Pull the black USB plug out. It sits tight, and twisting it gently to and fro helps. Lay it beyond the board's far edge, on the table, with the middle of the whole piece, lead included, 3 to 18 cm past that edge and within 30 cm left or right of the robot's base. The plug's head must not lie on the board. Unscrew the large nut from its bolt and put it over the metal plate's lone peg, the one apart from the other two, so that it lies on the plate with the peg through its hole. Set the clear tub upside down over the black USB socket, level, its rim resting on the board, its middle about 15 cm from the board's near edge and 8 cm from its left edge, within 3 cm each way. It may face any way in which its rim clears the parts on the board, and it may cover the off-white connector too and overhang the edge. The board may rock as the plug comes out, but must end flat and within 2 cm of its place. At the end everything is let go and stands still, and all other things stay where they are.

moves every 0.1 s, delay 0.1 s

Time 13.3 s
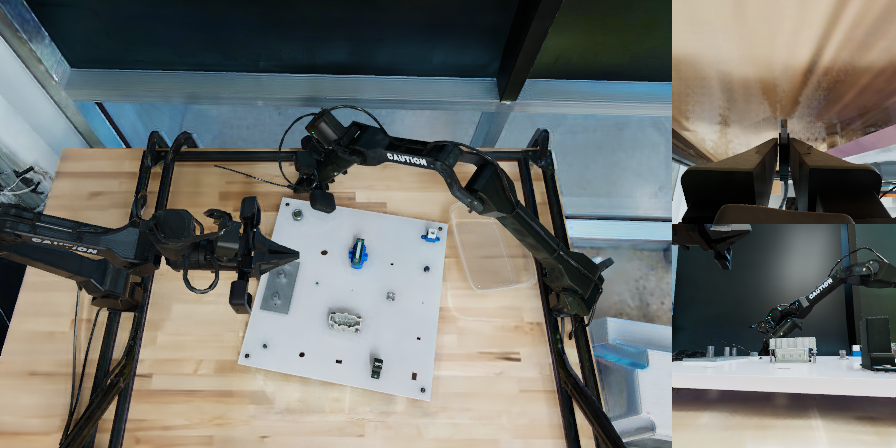C565 R475755392430571489515500401008

R497510498
R499508498
R500506499
R501505499
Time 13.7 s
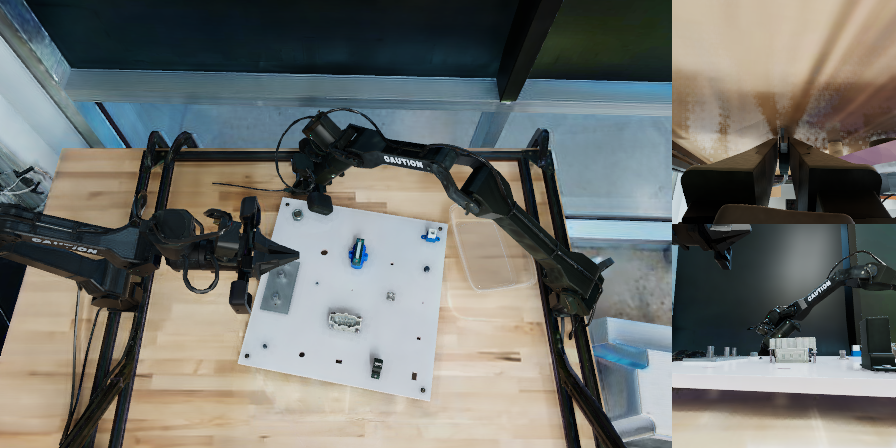C565 R473756392431571489515500401008

R501504499
R501504499
R501504499
R501505499
R501505498
R501504500
R502505498
R502503498499500498514
R501501499499500498508
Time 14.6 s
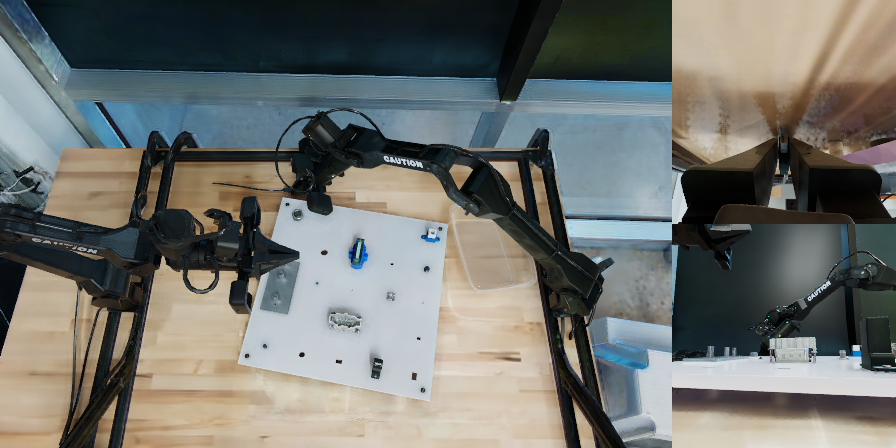C565 R473756392431571489515500401009

R503495501500500499510
R505491502500500500505
R512484503500508502512
R516476504500516504509
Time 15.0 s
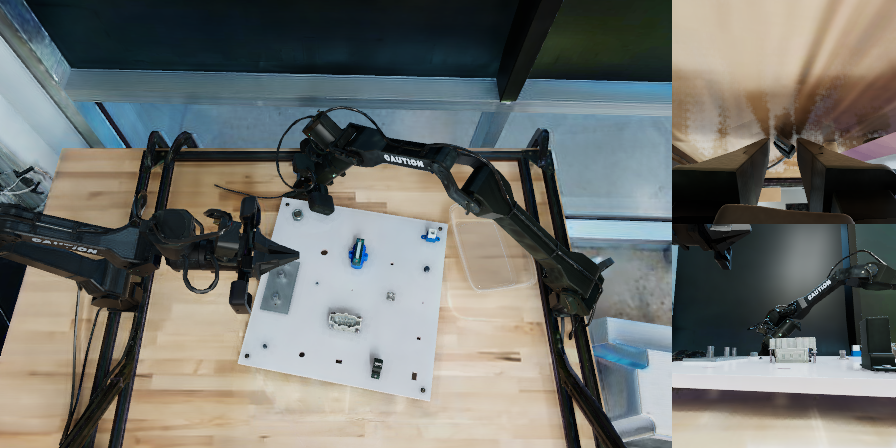C565 R475755392432573489513498401023

R515472503500520506515
R513473502501519506511
R509480497500519505511
R506485495501520503506
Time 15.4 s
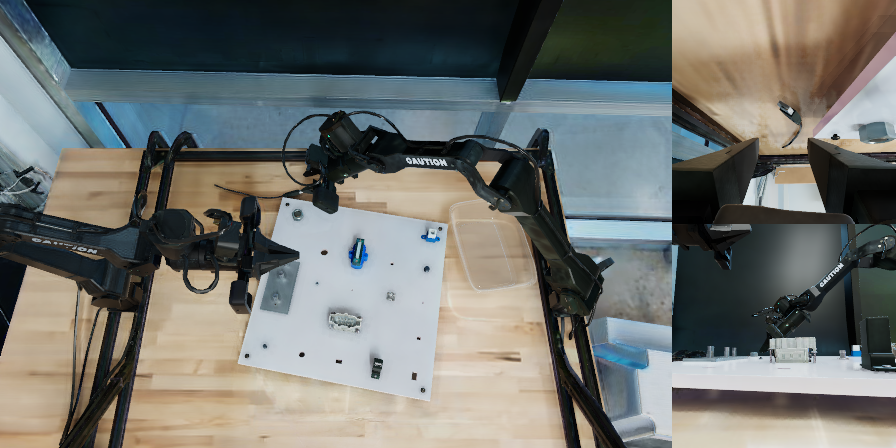C565 R481746392427568508488499401039

R502490491501520502500
R499493488501520501500
R498496488500520501500
R498497488501521501500
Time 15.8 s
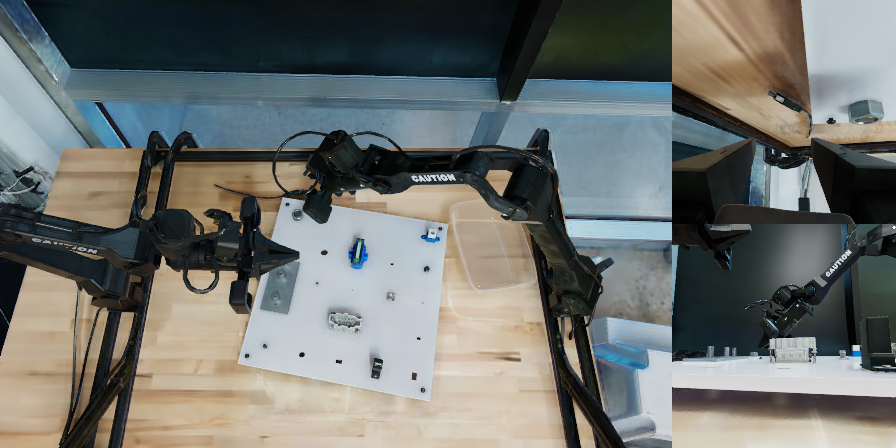C565 R481743388432567529461501408044

R497499486501520501500
R496498485501520502500
R496498486501520502500
R496498486501521501500
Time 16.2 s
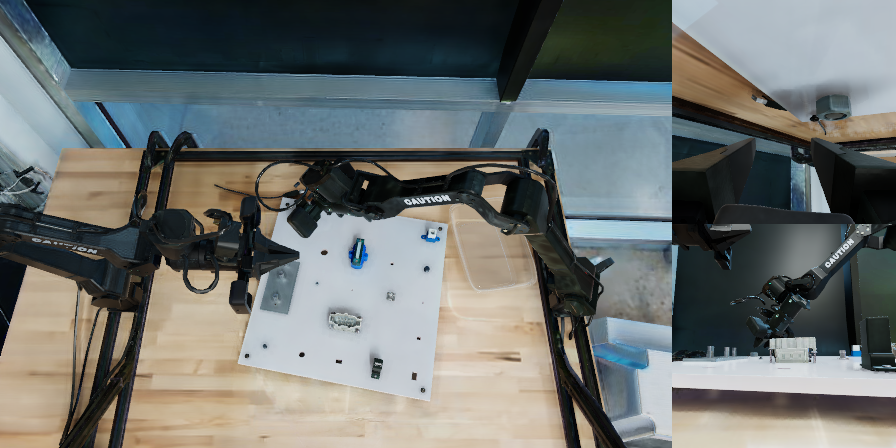C565 R480743382442565548438502422044

R497498487500519501500
R498498489500516501500
R498498492501512501500
R498499495501507500500
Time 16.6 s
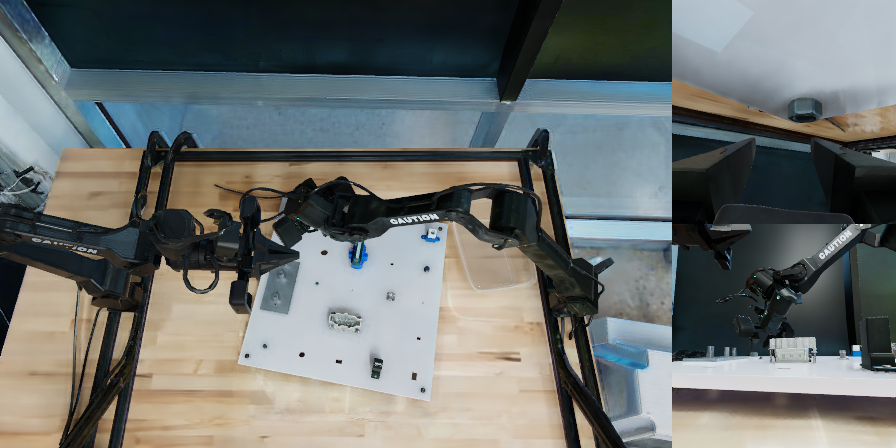C565 R479743377455564562420503440044

R499499496500506500505
R498498496500507501505
R499498496500508501500
R498498494500507501500
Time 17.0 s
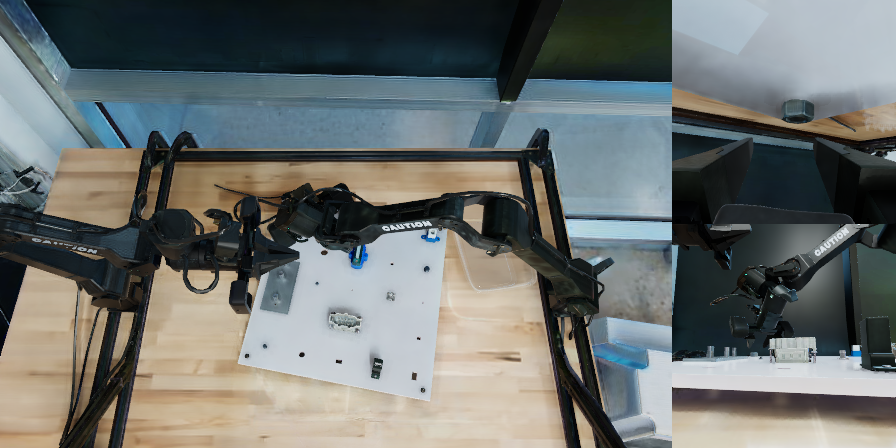C565 R478743375462564567415503448048

R499499495500507500500
R499498497501506500500
R499498499
hold
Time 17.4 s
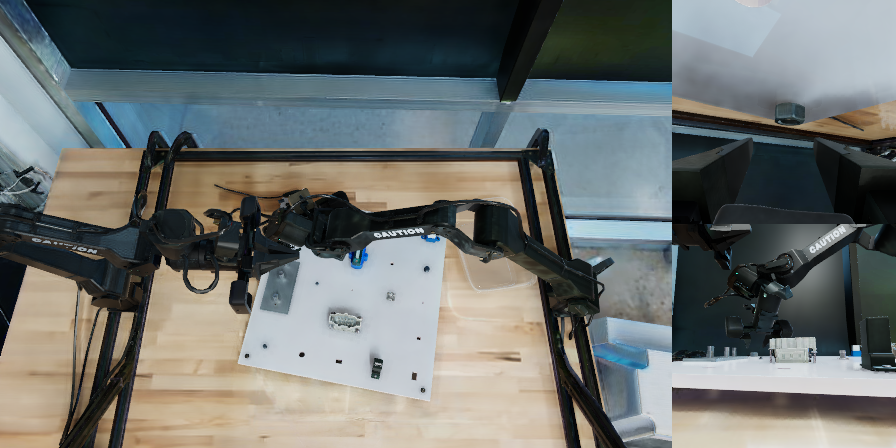C565 R478743373468563570411504455048

R500498500
R500498500
hold
R499498500
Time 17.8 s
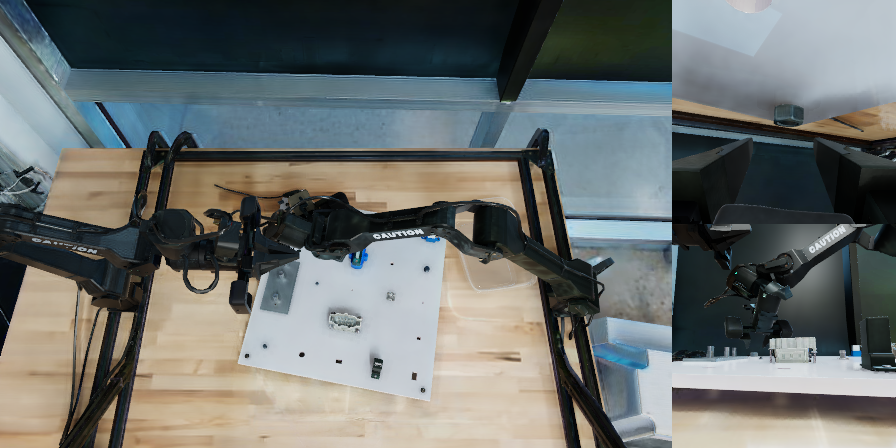C565 R478743373468563570411504455048

hold
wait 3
R500503500
R499505500
R499507499
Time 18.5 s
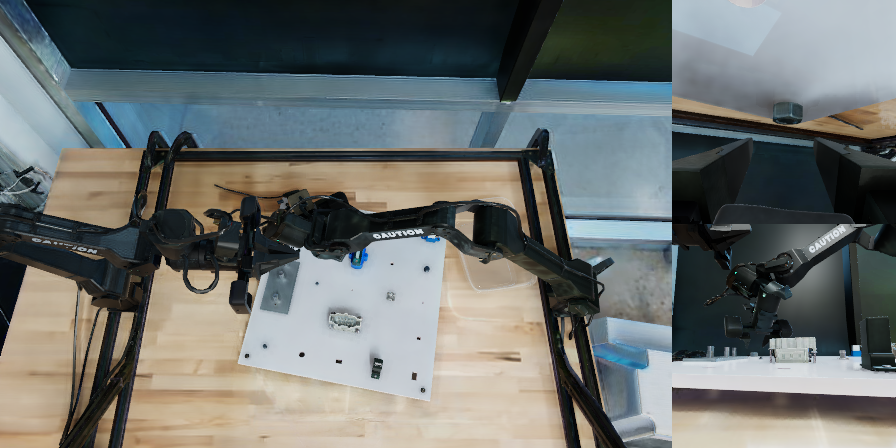C565 R477743373467563570411504455048

R500505499
R500504500
R499505500
R499505500
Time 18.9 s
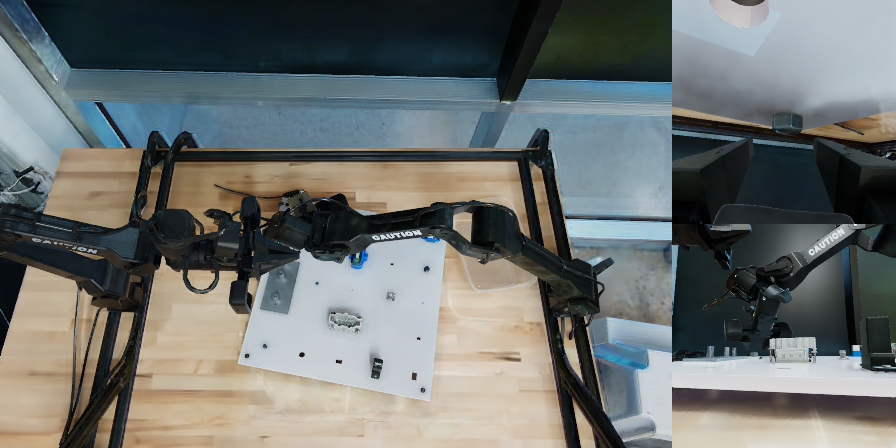C565 R477745373468563570411504455048

R499503500
R500503500500500501495
R500505500500500501495
R500507500
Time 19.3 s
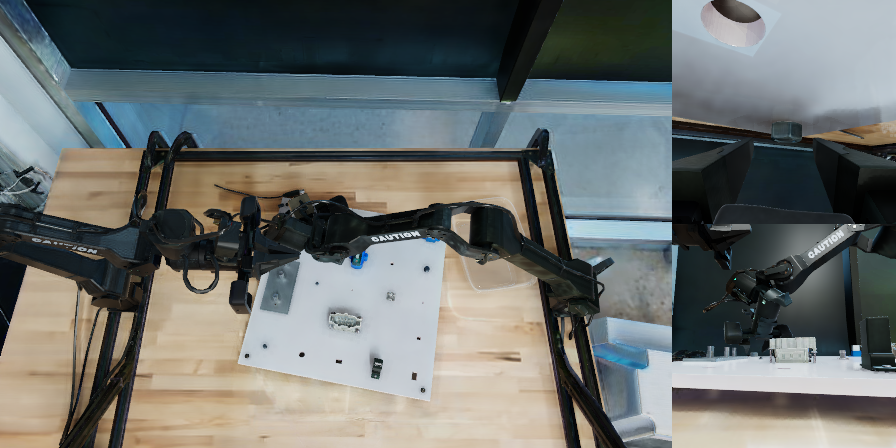C565 R477747373467563570411503455046

R500503500
R500504500
R500506500
R500504500
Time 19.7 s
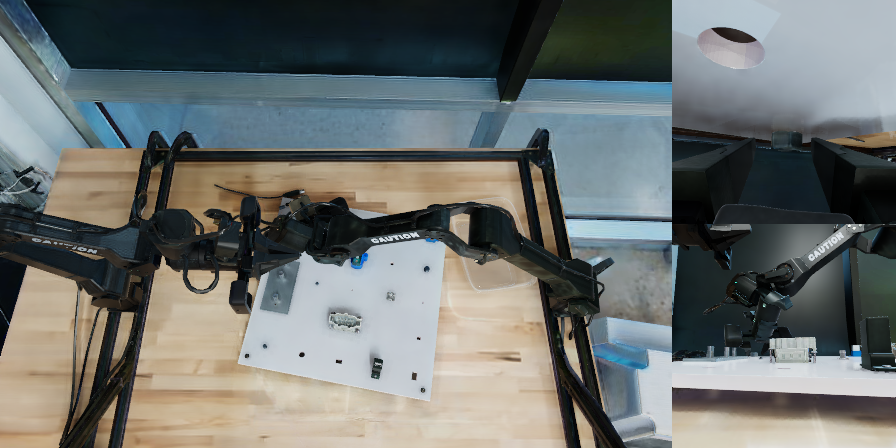C565 R477749373467563570411503455044

R500504500
R500504500
R500505500
R501507500
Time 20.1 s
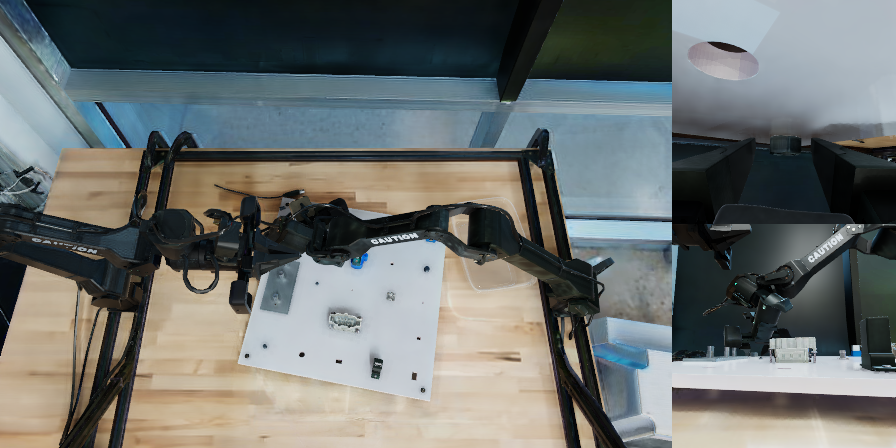C565 R477749373467562571410502456044

R500500500
R500500500
R500503500
R501503500
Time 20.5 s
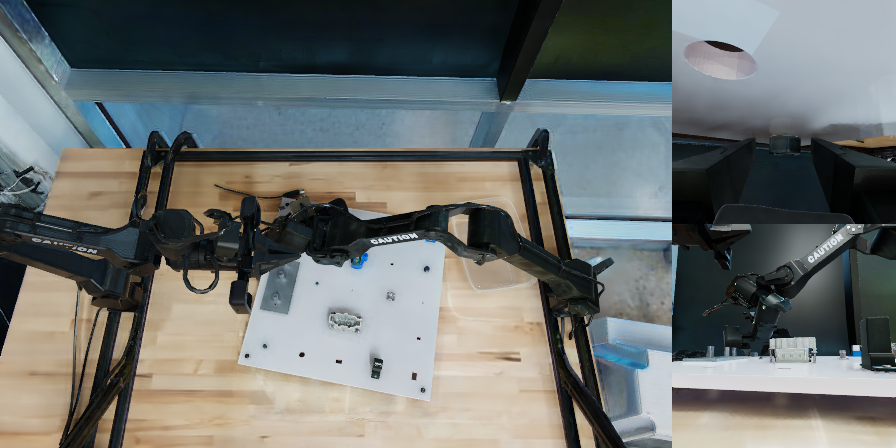C565 R477749373467562571410503456044

R501501500500500500492
R501500499500500499492
R502501500499500499460
R501501500499499499463
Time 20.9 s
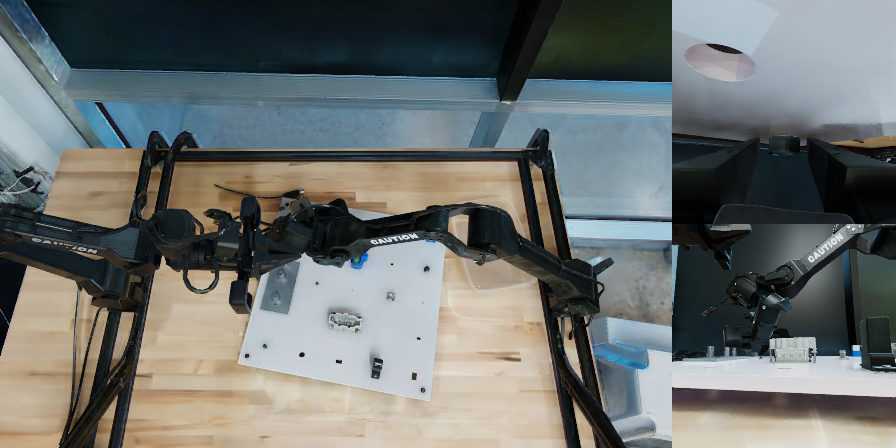C565 R477749373467563571411503455031

R501501501500500500476
R501501501500500500476
R501501500500500500476
R501502500
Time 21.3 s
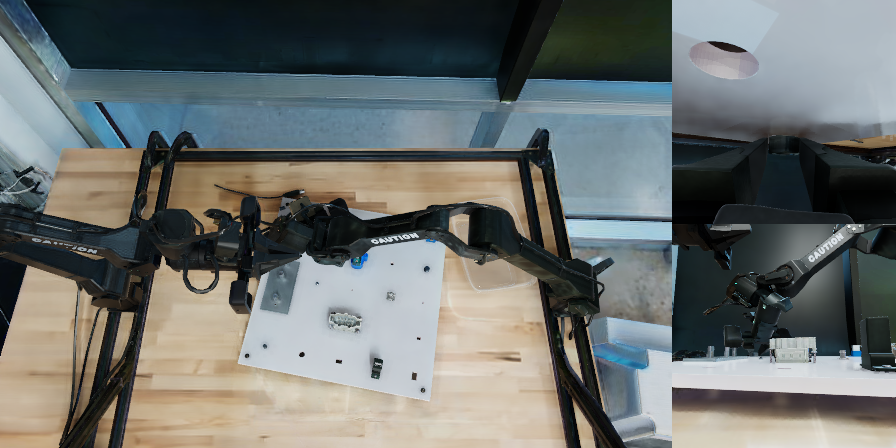C565 R477749373466563570411502455024

hold
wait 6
R499500500500492500490
R499499501500484500490
R499499500500479500490
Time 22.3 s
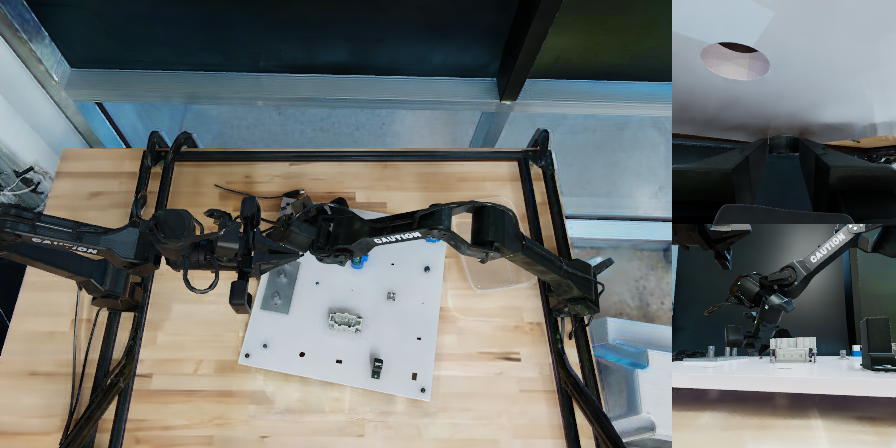C565 R477749373462563568414502449024

R499500500500479500490
R499500500500479500490
R499499500500479500490
R499500499500480500490
